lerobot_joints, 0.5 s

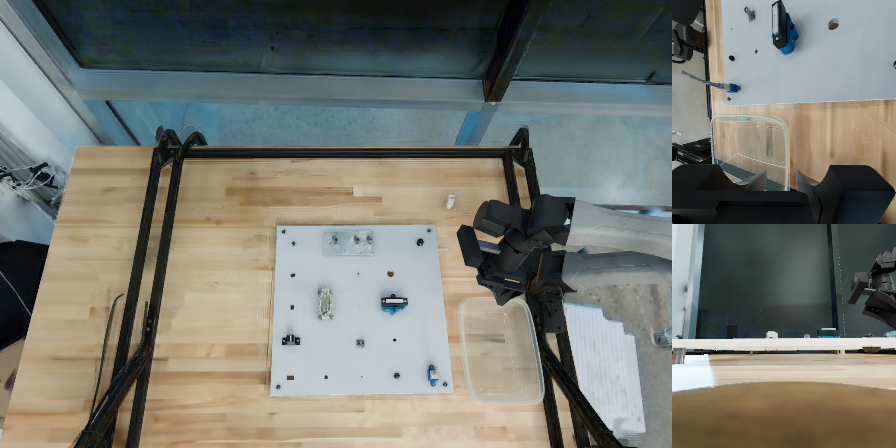R joints -20 55 36 -64 -28 -14, 127 29 88, 28 40 -87, -1 -91 -42, 43. Camera 485 283 1040, -1 -40 -92, -100 0 1
{"j1.pos": -20.2, "j2.pos": 54.7, "j3.pos": 36.5, "j4.pos": -63.6, "j5.pos": -28.1, "j6.pos": -13.8, "grip.pos": 58}

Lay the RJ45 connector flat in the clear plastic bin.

{"j1.pos": 7.8, "j2.pos": 45.2, "j3.pos": 39.4, "j4.pos": -54.0, "j5.pos": -8.7, "j6.pos": 15.4, "grip.pos": 58}
